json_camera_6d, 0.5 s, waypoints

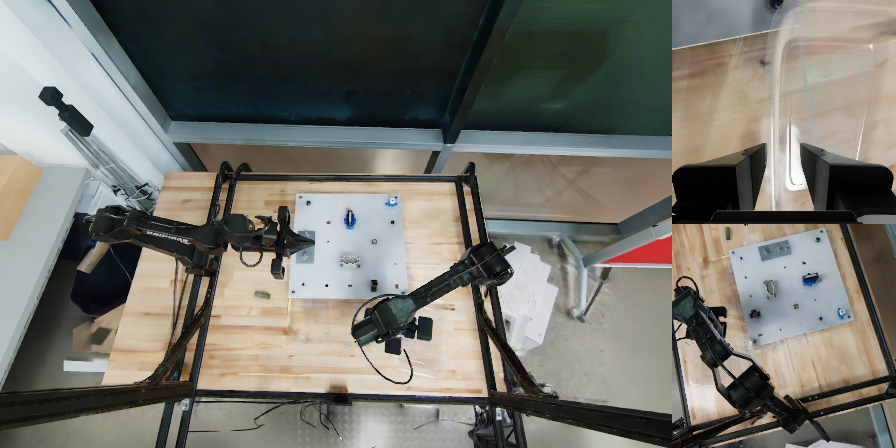R 191 308 917, 29 45 84, 93 6 -35, 27. Camera 1015, -2 -42 -91
{"arm": {"position": [0.191, 0.308, 0.917], "rotation": [0.210, -0.889, 0.408, 0.934, 0.059, -0.352], "gripper": 0.027}}

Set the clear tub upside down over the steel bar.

{"arm": {"position": [0.190, 0.309, 0.918], "rotation": [0.218, -0.887, 0.408, 0.934, 0.067, -0.352], "gripper": 0.000}}
